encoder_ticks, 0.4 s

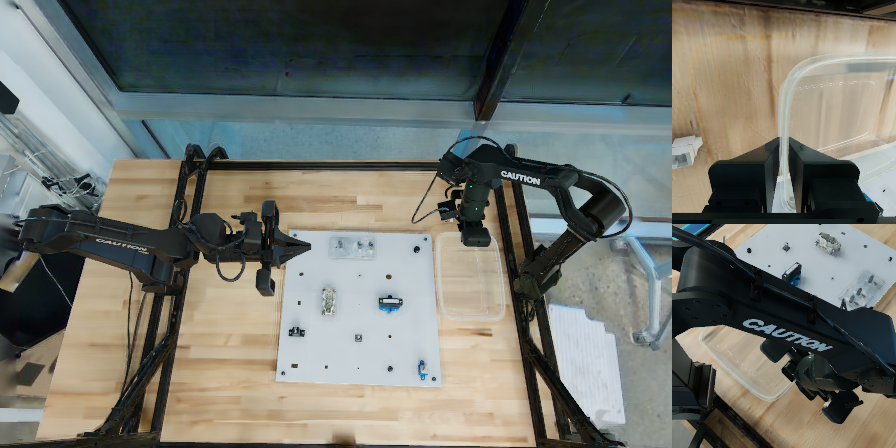R joints -49 93 55 -70 -14 -51, 157 -118 64, -1 39 -92, 1 92 39, 4. Camera 469 298 1038, 2 -42 -91, -100 -2 -1
1488,3106,2678,1251,1884,1466,4

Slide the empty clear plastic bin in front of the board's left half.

1596,2984,2565,1273,1851,1577,0
